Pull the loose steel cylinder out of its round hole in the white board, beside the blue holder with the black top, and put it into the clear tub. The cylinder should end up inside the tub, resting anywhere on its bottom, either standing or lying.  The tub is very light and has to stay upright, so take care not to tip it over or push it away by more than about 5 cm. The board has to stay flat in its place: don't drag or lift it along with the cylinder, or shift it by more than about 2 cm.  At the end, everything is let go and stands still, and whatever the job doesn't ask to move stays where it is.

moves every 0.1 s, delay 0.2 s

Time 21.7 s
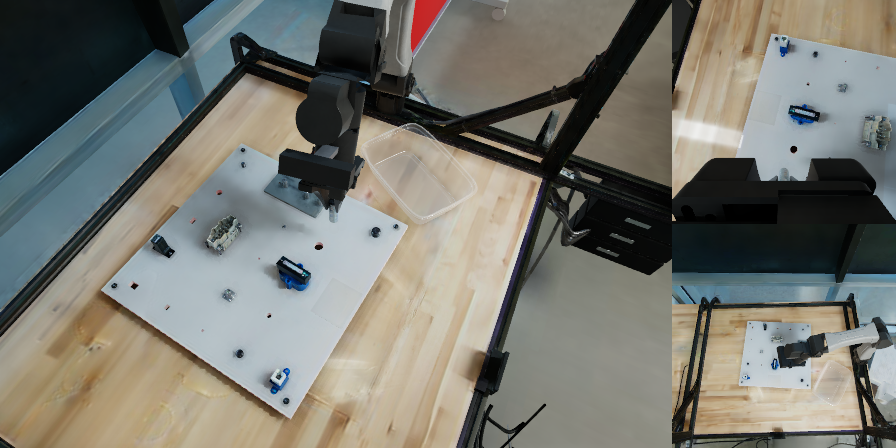C557 R500647352486587453404500529013

R531499532502487500490
R538500539503485500490
R530499532502487500490
R530498531502487501490
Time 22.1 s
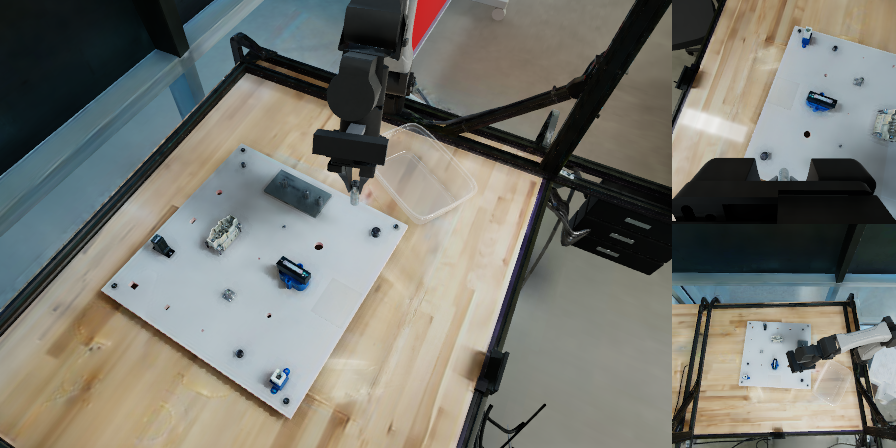C557 R509645360492588452402501518013

R530502532502487501490
R537505538503485501490
R527504533503489501490
R526506532503489501490
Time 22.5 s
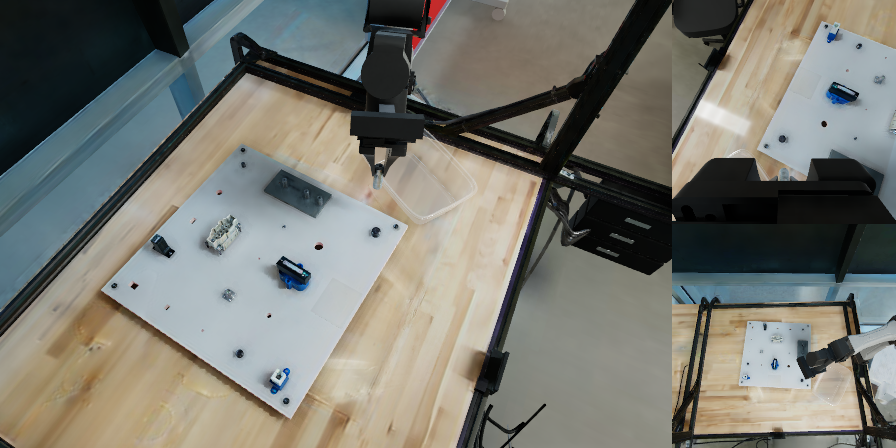C557 R519643366497587451400501506013

R527509533503489501490
R534513539503486501490
R524510532503490501490
R518519528502492501490
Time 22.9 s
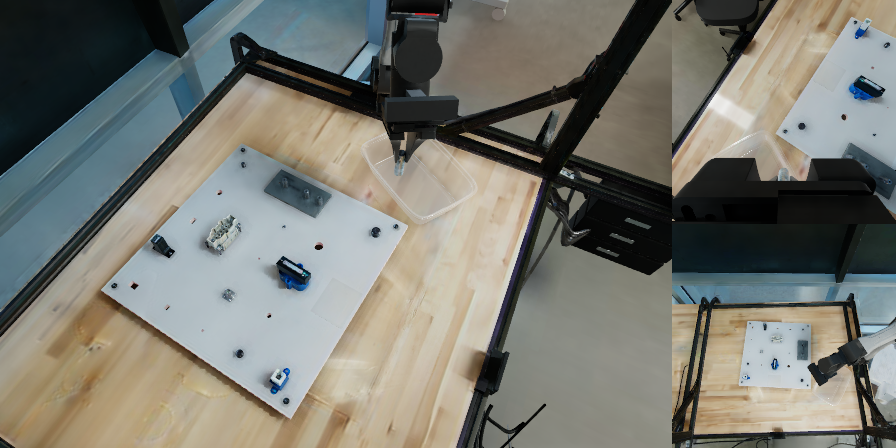C557 R529644374504587451400501493013

R515530524502492502490
R518540526502490502490
R513539516500493502490
R506533503496498501490
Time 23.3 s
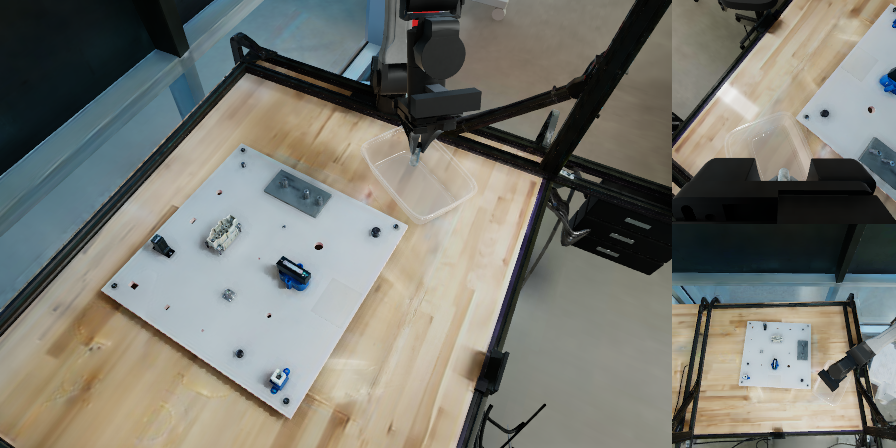C557 R536651384509589456402501482013

R501528495495501501490
R500523493494501501490
R500515493494501501490
R499514494494500502490
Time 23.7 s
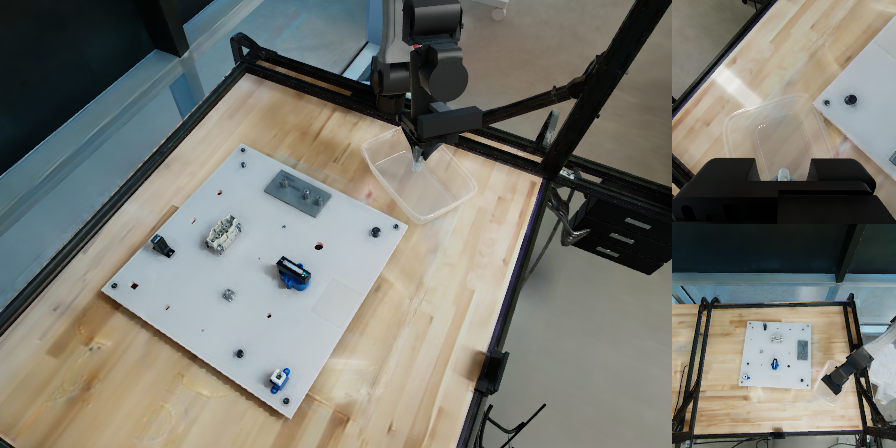C557 R538661386511590458402502480013

R498513496495500502490
R498514497496500502490
R497514498497500502490
R497513498497501502490
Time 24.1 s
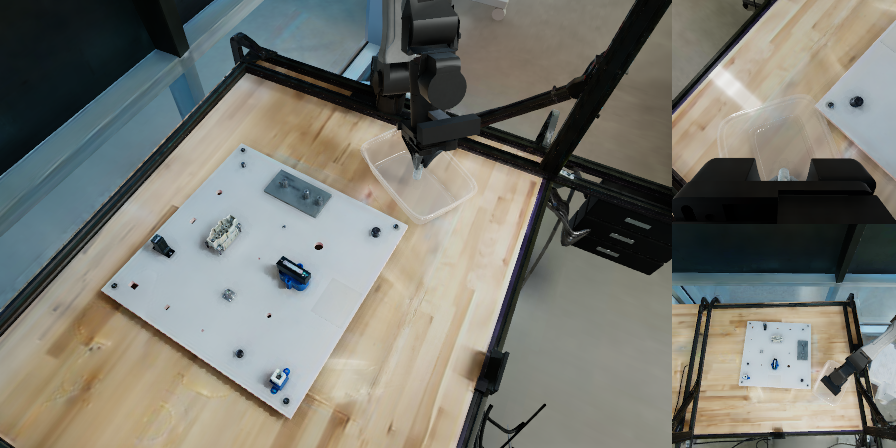C557 R538664385511589456402502480013

R497514499497501502490
R497514500498500502490
R497512500
R497508499498500502490
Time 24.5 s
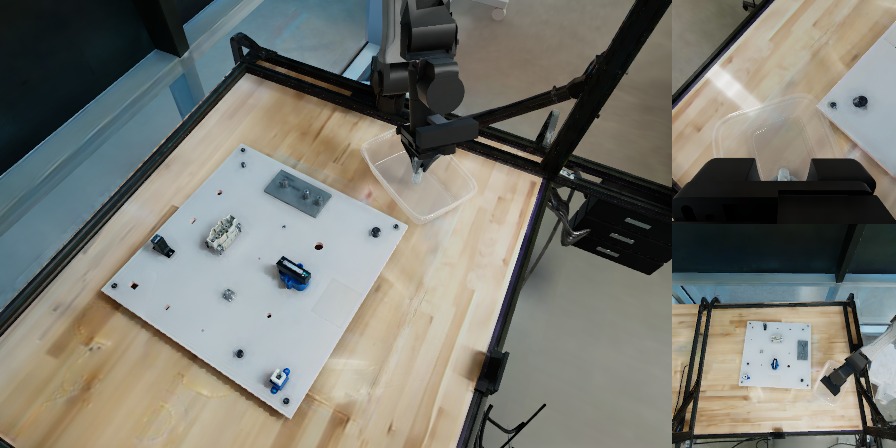C557 R539667385511589455402502480013

R497507499
R497507501
R497508502
R497508502
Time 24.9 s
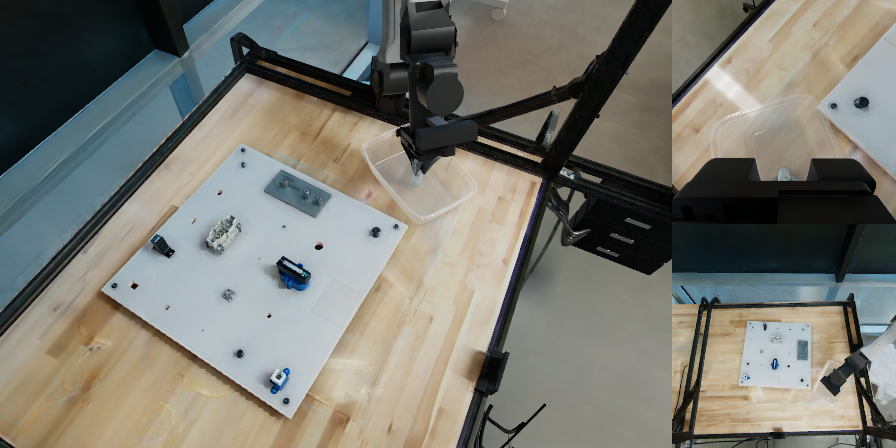C557 R539667384511588454402502480013

R497506502
R498502500
R498500498
R499499499
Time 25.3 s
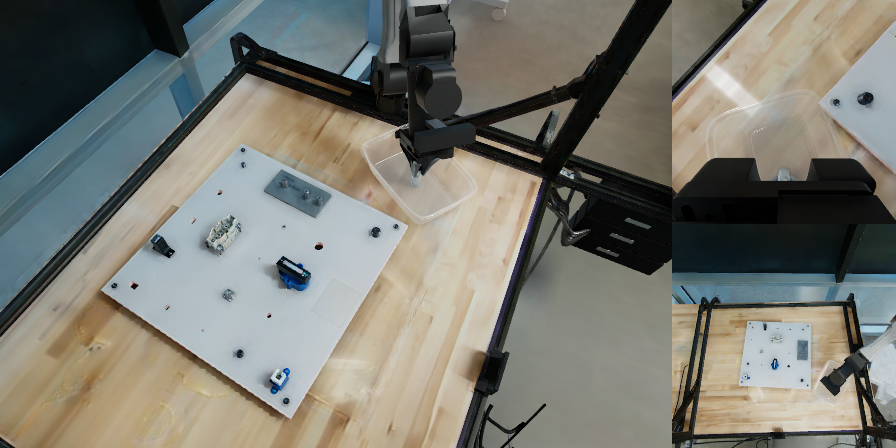C557 R538669385511588454402502480013

hold
hold
hold
hold
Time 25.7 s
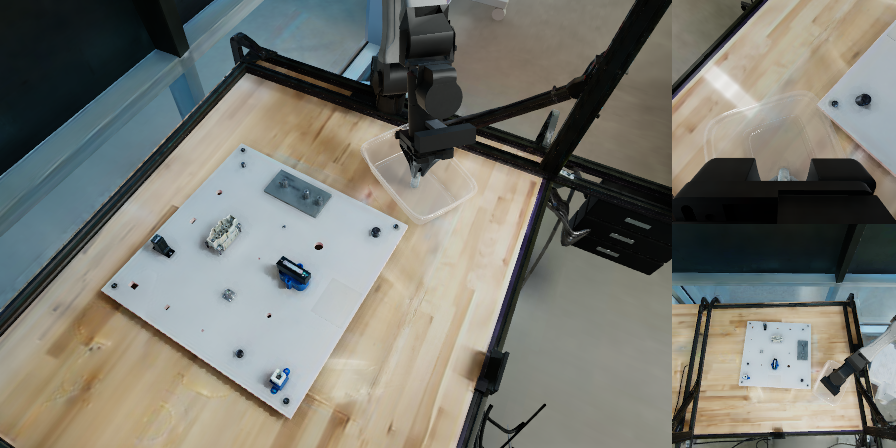C557 R538669385510588454402501480013

hold
R500500501500500501536
R500500501501500501536
R500501501501500500532
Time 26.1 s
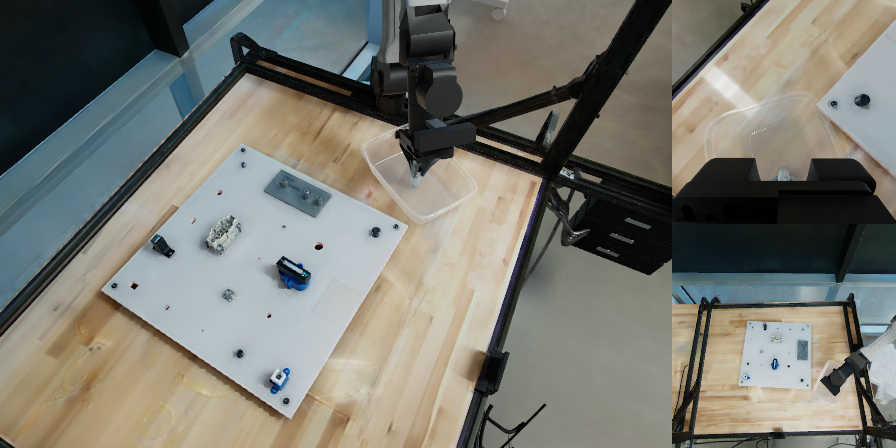C557 R538669385510588453402500480016

R499501501501501500510
hold
hold
hold
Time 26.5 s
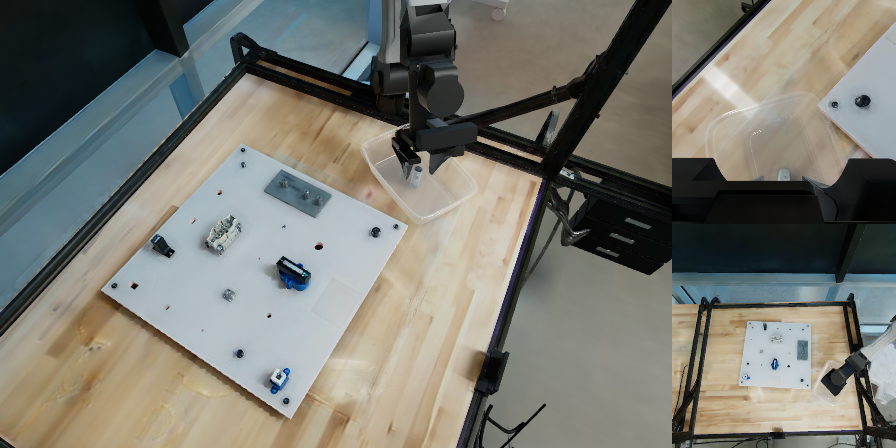C557 R538669385510588453402500479048

hold
R499489504
R498477507
R498456508
R499439505
R500436505
R499443509503500500500
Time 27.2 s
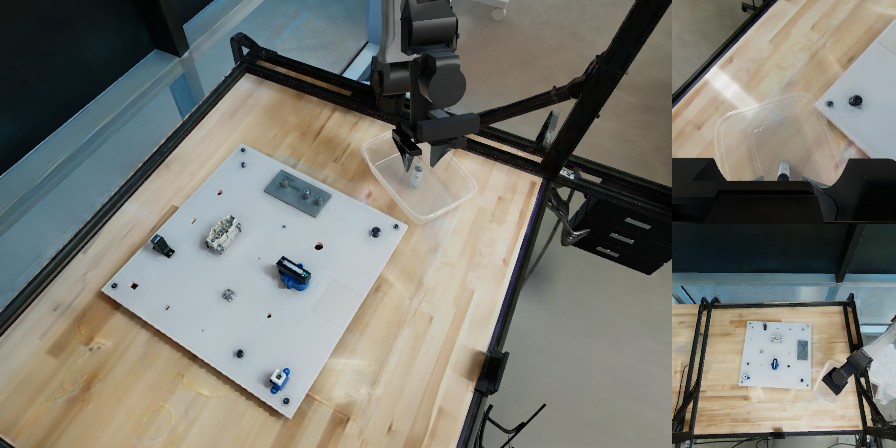C557 R538659384510587451402500479048

R498468514506500501500
R498488515507500501500
R498502515508500501500
R498503512507500501500
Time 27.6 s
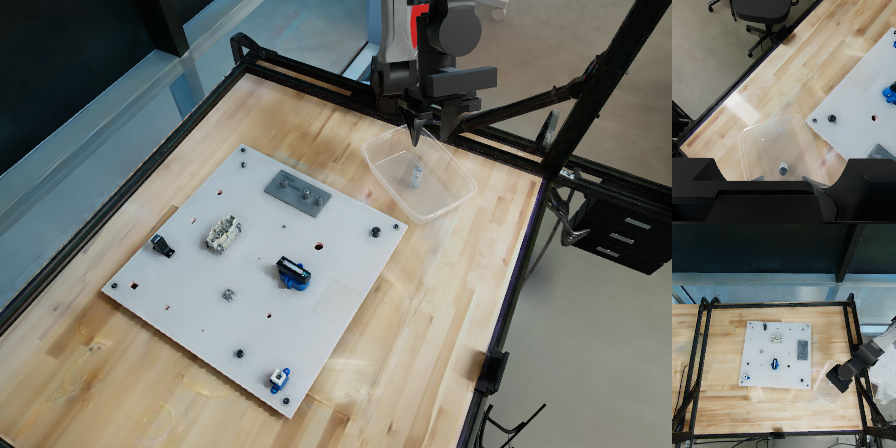C557 R538644383511585448402500479048

R499501507505500500500
R499500505504500500500
R500499503
R500498501
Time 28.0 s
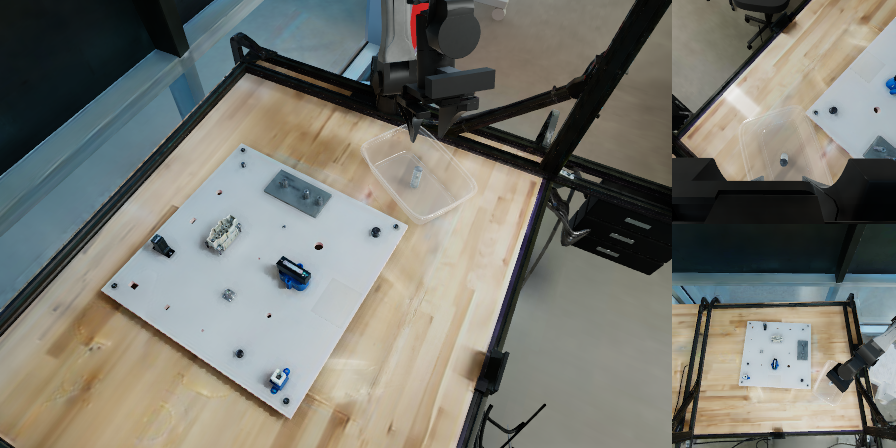C557 R538645386510588453402500479048

R500497499
R500498498
R500499498
hold
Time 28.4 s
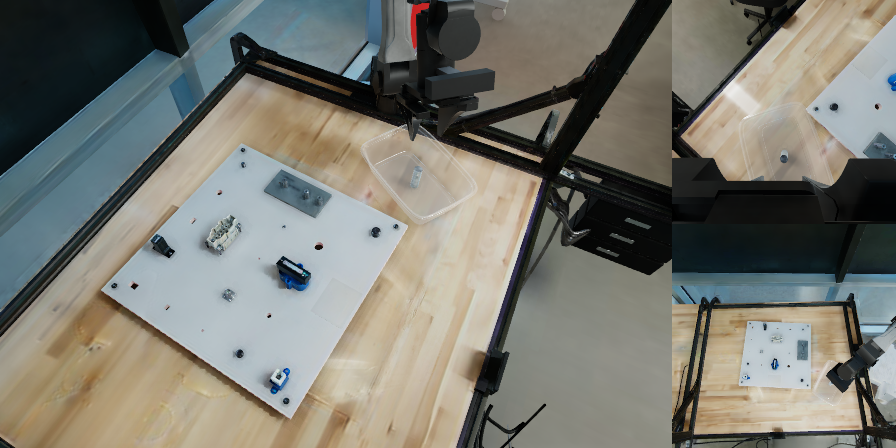C557 R538645387510588454402500479048

hold
hold
hold
hold
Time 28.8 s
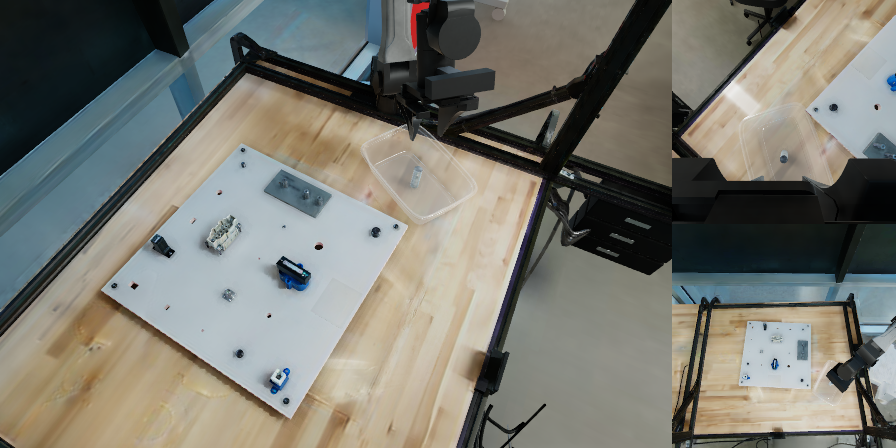C557 R538644386510588454402500480048

hold
hold
hold
hold
